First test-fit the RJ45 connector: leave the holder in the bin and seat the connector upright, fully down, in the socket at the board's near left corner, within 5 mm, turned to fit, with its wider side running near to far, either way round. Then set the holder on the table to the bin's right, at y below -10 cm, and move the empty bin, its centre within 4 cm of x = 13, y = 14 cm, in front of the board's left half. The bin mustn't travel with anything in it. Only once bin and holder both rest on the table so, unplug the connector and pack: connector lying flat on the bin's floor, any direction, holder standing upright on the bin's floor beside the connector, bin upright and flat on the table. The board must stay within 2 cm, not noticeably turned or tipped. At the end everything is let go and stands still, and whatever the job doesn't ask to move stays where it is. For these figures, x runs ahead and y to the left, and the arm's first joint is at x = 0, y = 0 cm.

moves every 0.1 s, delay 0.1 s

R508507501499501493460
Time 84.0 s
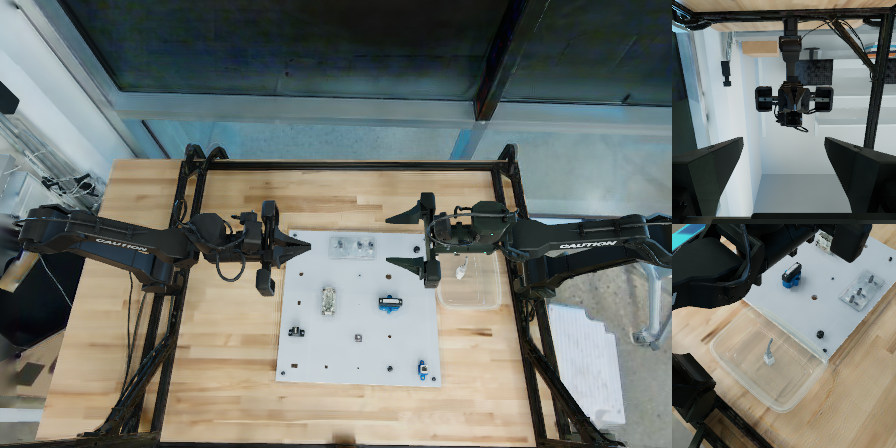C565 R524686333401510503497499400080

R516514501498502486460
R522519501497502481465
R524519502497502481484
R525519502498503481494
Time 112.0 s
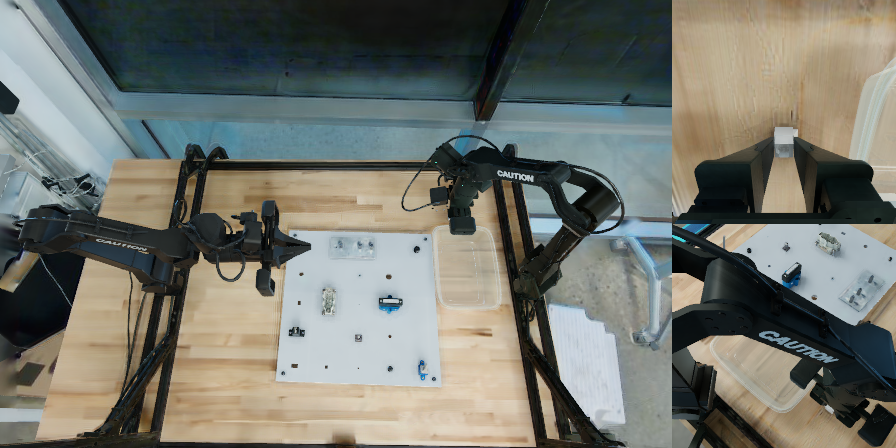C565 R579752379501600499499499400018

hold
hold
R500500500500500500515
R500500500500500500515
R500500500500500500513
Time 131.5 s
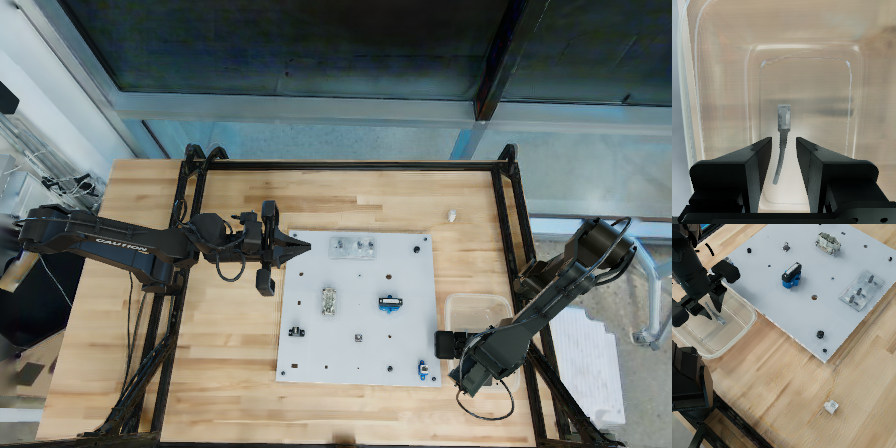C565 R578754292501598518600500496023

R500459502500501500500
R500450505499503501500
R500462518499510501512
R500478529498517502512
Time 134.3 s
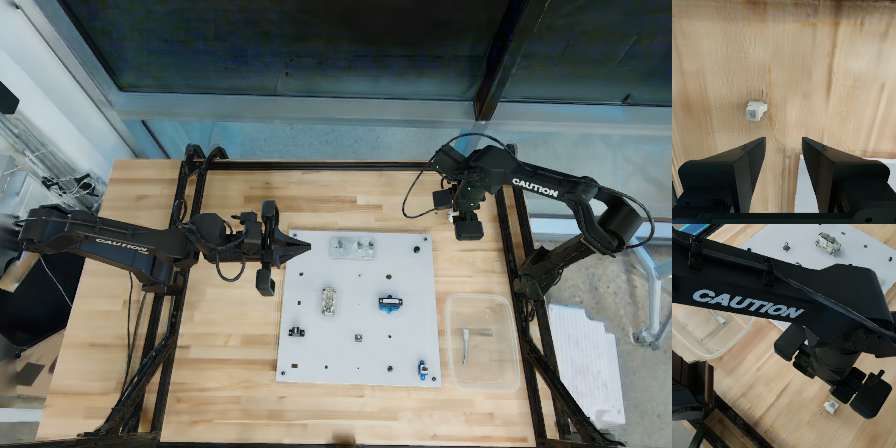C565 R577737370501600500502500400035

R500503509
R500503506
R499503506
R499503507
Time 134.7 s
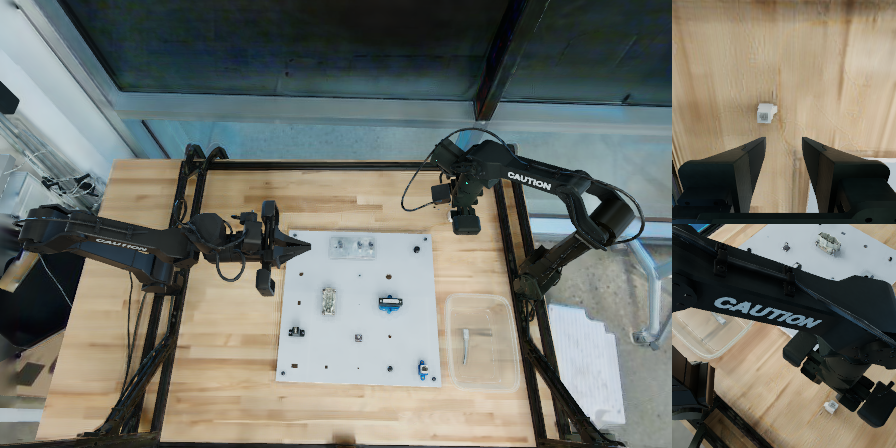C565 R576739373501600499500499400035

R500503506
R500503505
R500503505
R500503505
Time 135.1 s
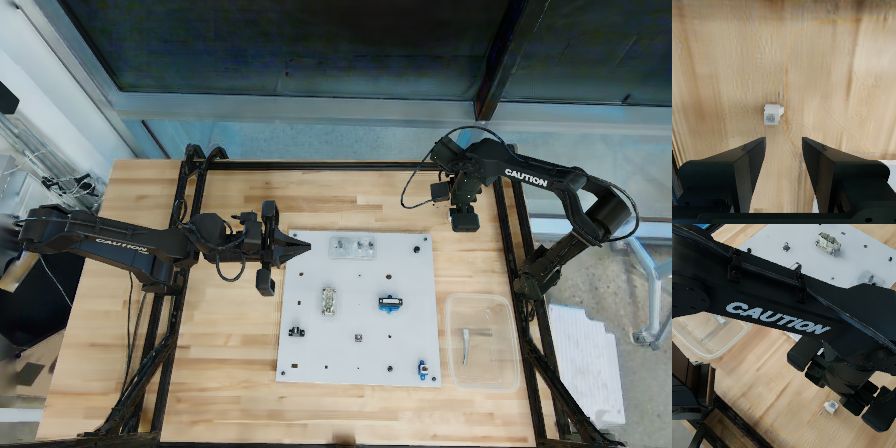C565 R576740375501600499500499400035

R499502503
hold
hold
hold
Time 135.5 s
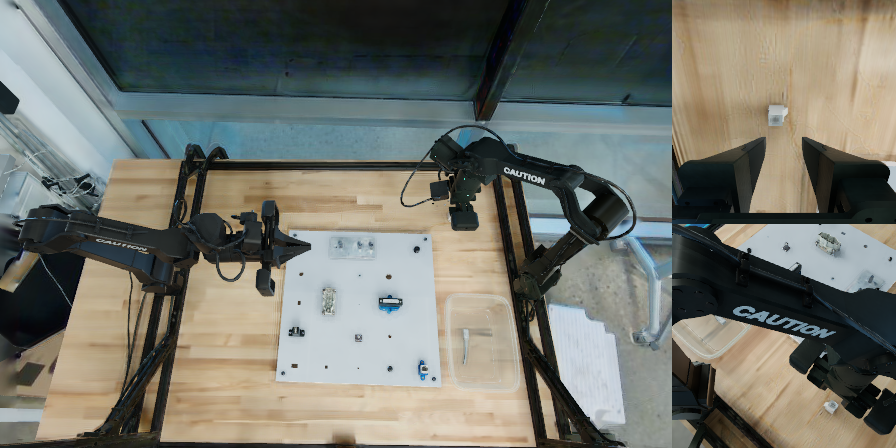C565 R576741376501600499500499400035

R503508504
R506515506
R506512505
R503510502
R501511501
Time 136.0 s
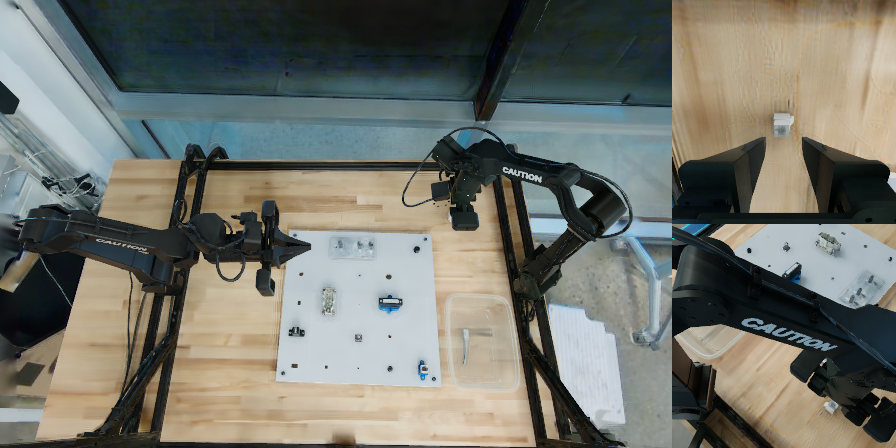C565 R578745378501600499500499400035

R501512501
R501510501
R501508500
R501504500
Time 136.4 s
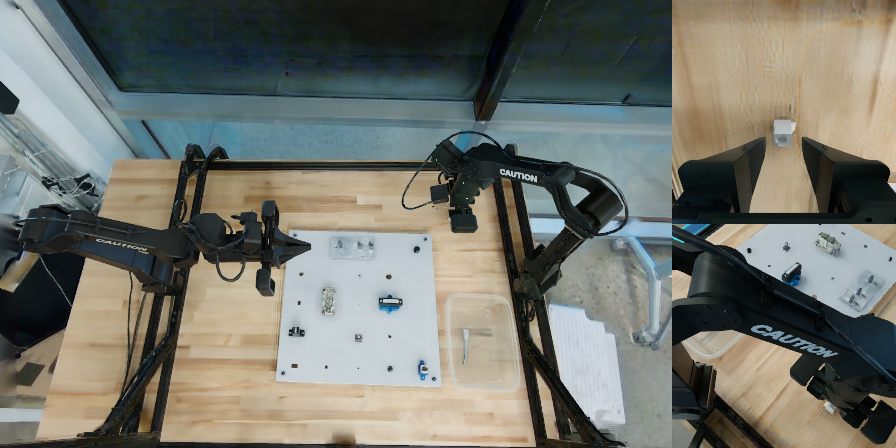C565 R578749378501600499500499400035

R500504500
R499505500
R500506500
R500506500
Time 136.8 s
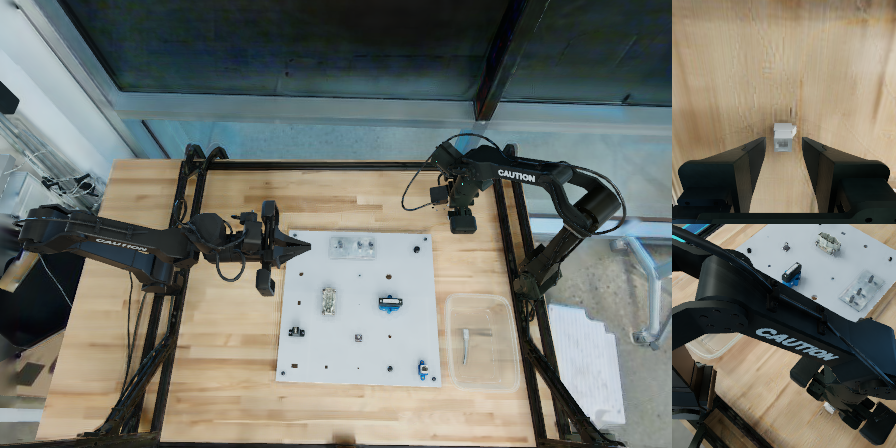C565 R578751379501600499500499400035

R500504499
R500502500500501500465
R500501500500501500465
R501500500500500500477
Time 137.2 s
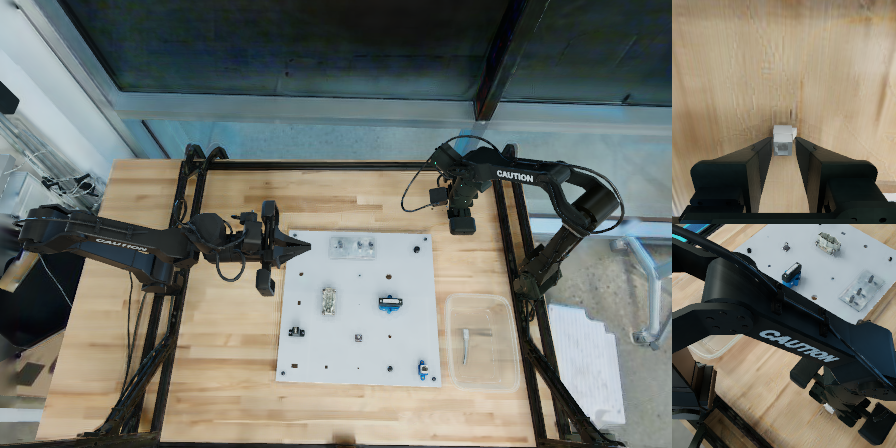C565 R578752379501600499500499400020

R500500499500499500482
R500501499500500500482
R501500500500500500482
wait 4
R500489499
R500477500
R500461499
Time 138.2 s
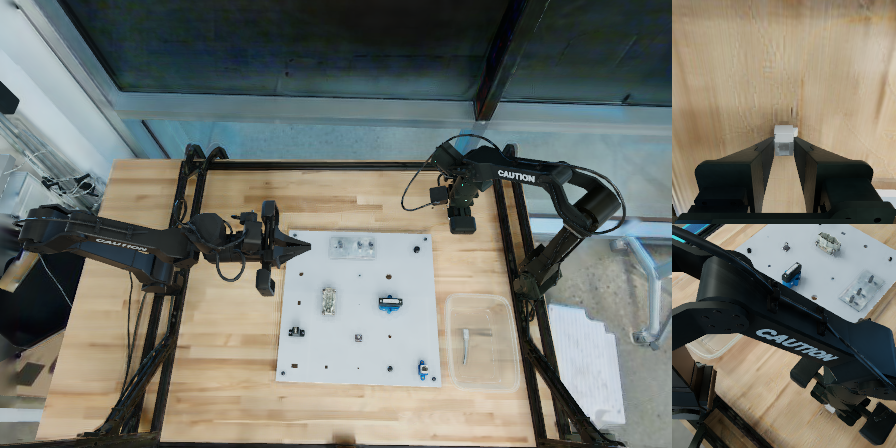C565 R578750379500600499500499400018

R500452497
R501462484
R503478471
R503487469
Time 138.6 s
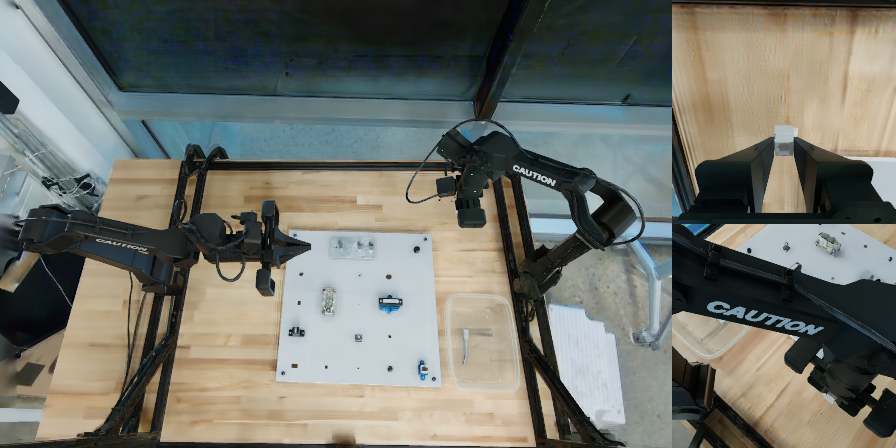C565 R579735374501600499500499400018

R504493468
R504498466500501501490
R504500464
R504499464
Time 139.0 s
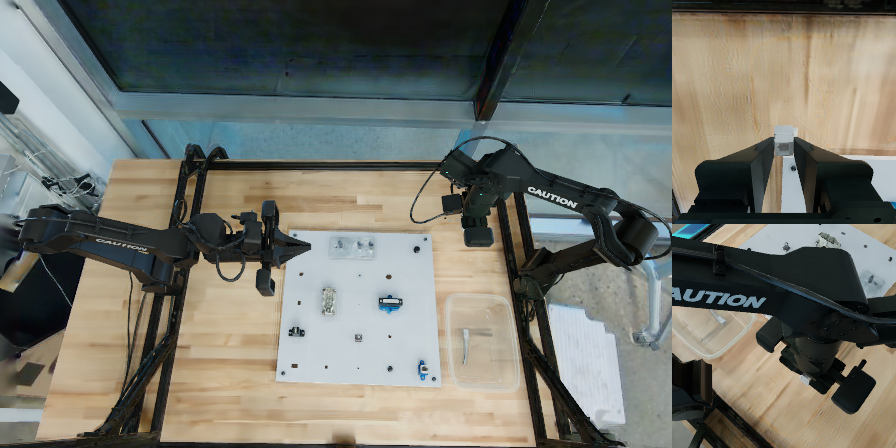C565 R580732361500600499500499400018

R504499463499501500490
R504500464
R504500464
R504500463
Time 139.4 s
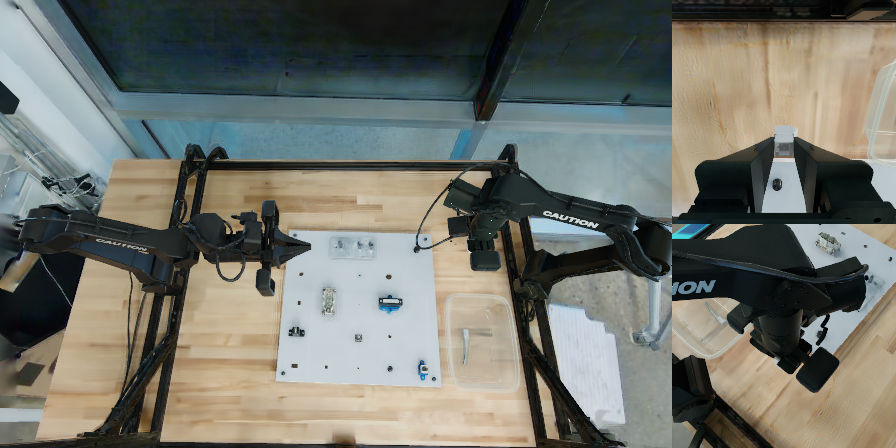C565 R582732346501600499499499400018

R504500463
R504500464500501500490
R504500464
R504500464
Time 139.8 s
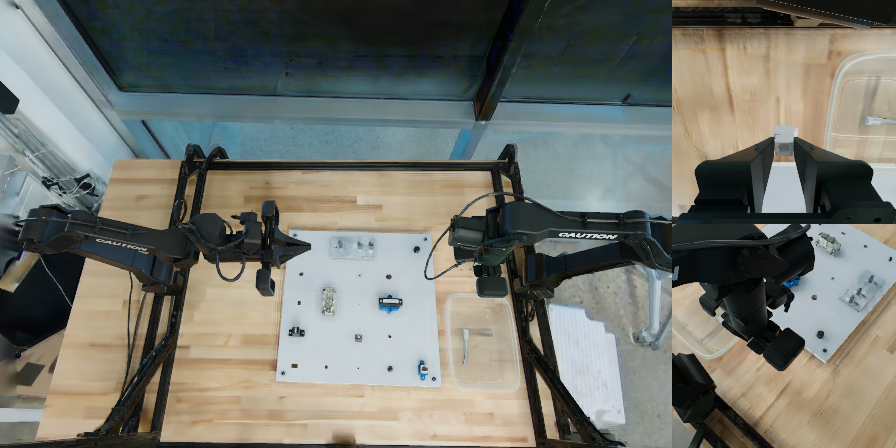C565 R584732331501600499499499400018

R504500464500502500490
R505500463
R505500464
R504499464
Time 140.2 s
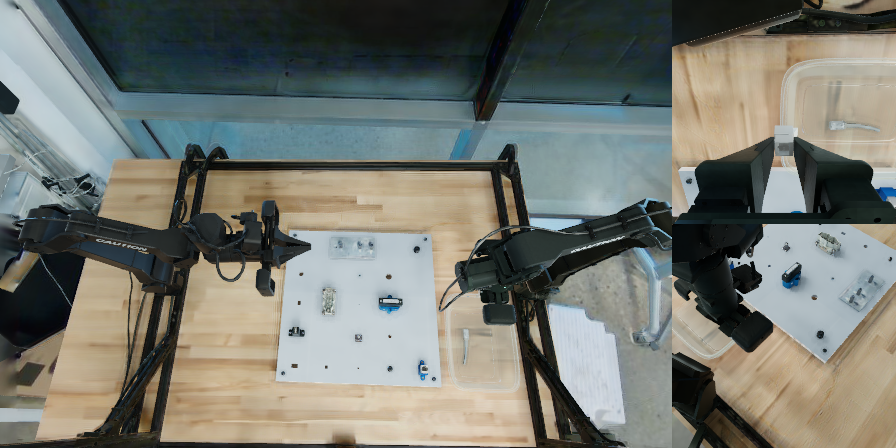C565 R585732317502600500497500400018

R503499463
R503499463499501501490
R503507465
R503515467
